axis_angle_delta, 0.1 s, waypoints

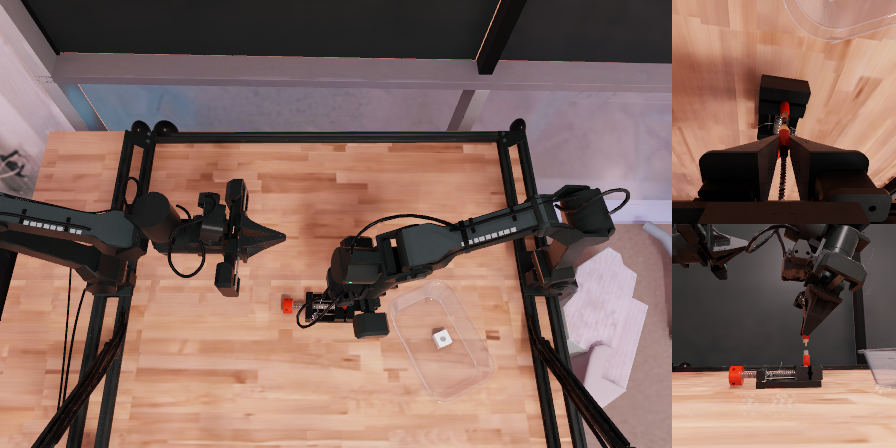R 420 56 93, 39 5 -92, -14 99 0, 10. Camera 480 321 1035, -4 -41 -91, -100 1 4

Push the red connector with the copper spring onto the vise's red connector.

position: 0.0 0.0 -0.4; gripper: 0.0
